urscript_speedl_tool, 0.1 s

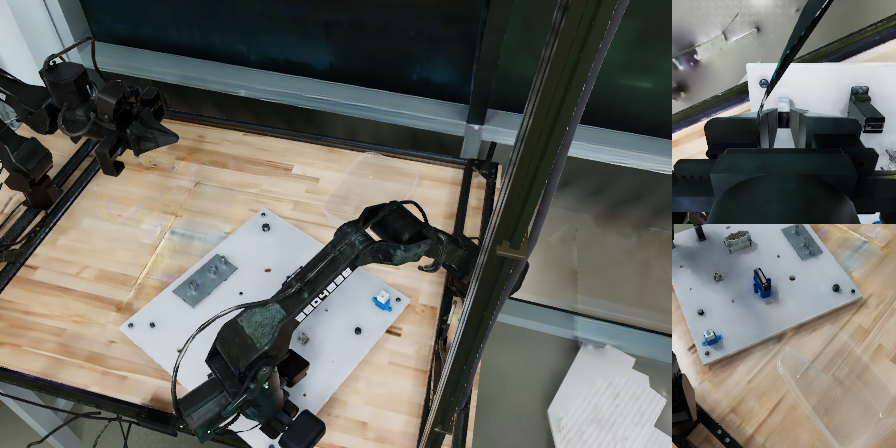R -106 844 325, 3 100 1, -78 1 63, 10. Camera 905, 0 76 66, 100 1 0

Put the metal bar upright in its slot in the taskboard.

speedl(in_tool([0.000, 0.000, 0.011, 0.00, 0.00, 0.00]), a=5)
rq_move(255)
